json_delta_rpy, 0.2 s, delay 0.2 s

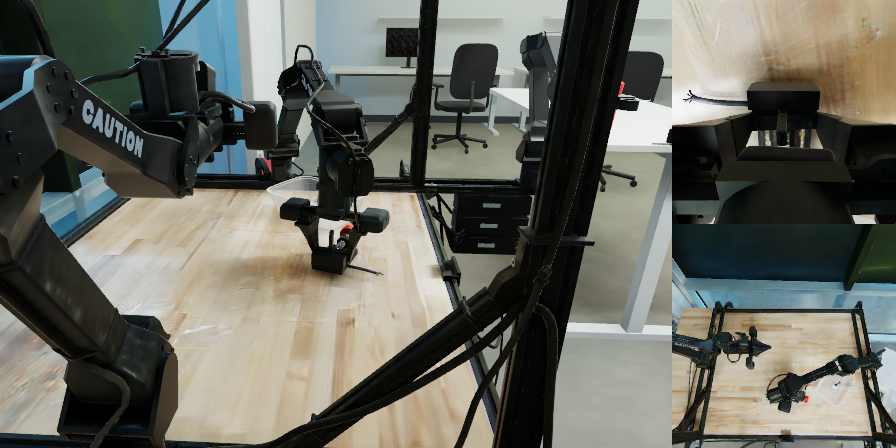R 461 157 28, 4 -3 -100, -28 -96 2, 58. Camera 1237 191 414, -92 -3 -39, -4 100 0

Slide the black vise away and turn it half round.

{"arm": {"position": {"x": 22.1, "y": -0.7, "z": -0.3}, "rotation": {"roll": -0.1, "pitch": -4.6, "yaw": 4.8}, "grip": 0.67}}
